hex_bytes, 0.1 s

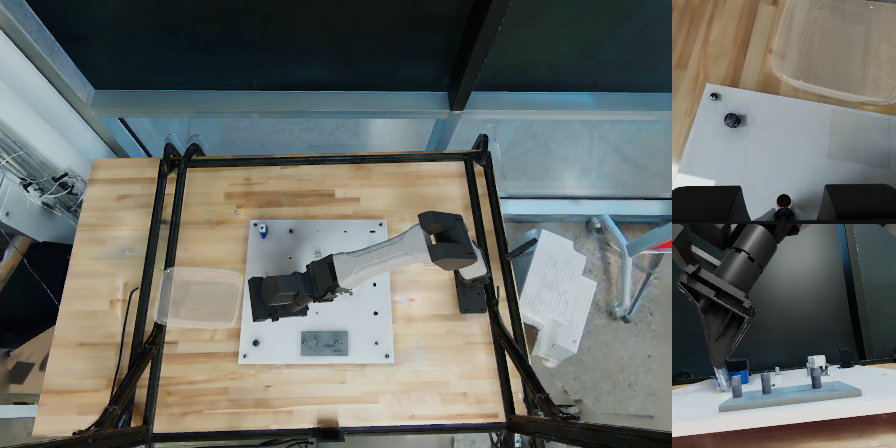R -116 1021 189, -55 83 -12, -20 1 98, 13. Camera 1094, 0 93 38, 100 0 0

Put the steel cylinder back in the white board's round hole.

7FA7FD814800800800FFF
